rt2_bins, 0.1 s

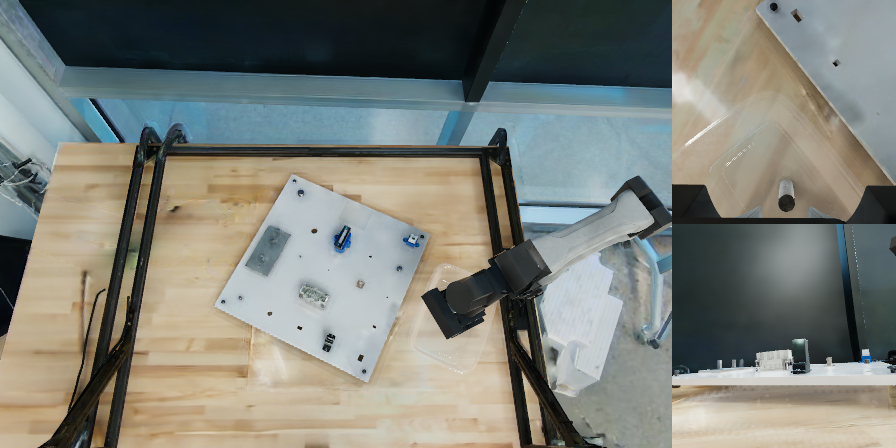R 174 80 74, 39 21 -90, 46 -89 -1, 40. Camera 449 296 1067, -2 -40 -92, -100 0 2

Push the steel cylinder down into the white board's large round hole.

0 128 128 125 128 128 128 115
